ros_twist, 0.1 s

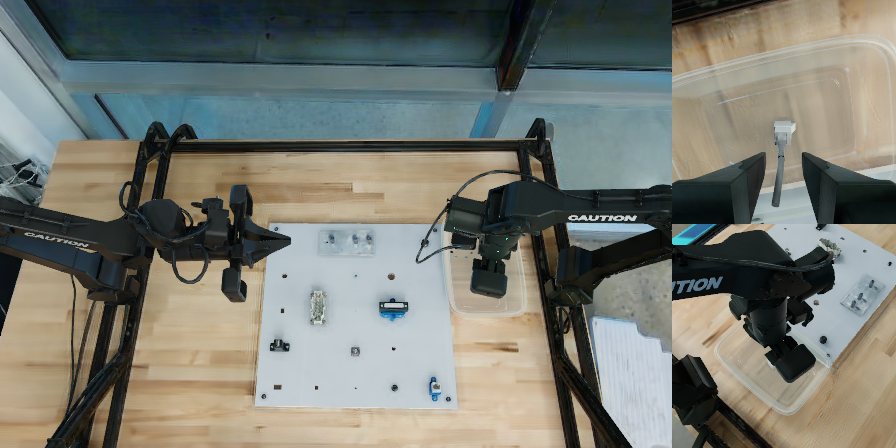R 167 -45 81, -1 0 -100, 22 98 0, 30. Camera 442 311 1013, 2 -43 -90, -100 -1 -2

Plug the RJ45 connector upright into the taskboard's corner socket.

twist: {linear: {x: -0.004, y: 0.003, z: -0.031}, angular: {x: 0.01, y: 0.03, z: 0.00}}
gripper: {position: 0.030}
